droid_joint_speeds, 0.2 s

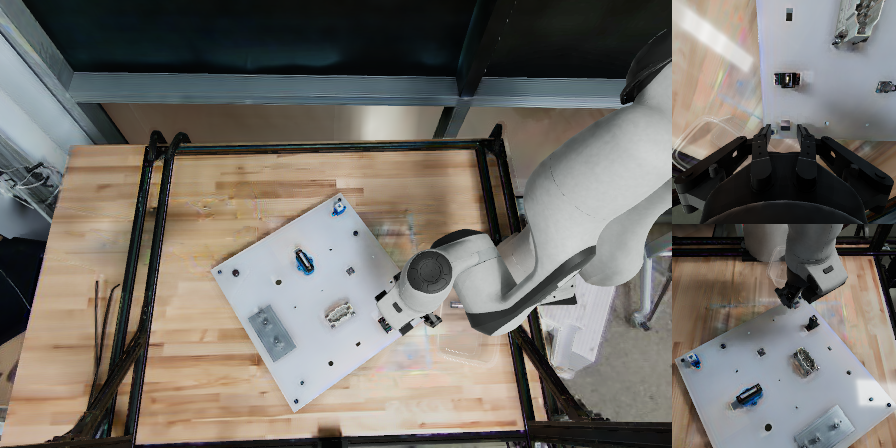R joints 14 -10 6 -172 -1 155 -58, 265 89 66, -11 -7 -99, 56 -83 0, 41. Camera 468 318 1062, -3 -40 -92, -100 3 2

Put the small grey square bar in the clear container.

[0.00, 0.00, 0.00, -0.01, 0.00, 0.02, -0.01, 0.67]
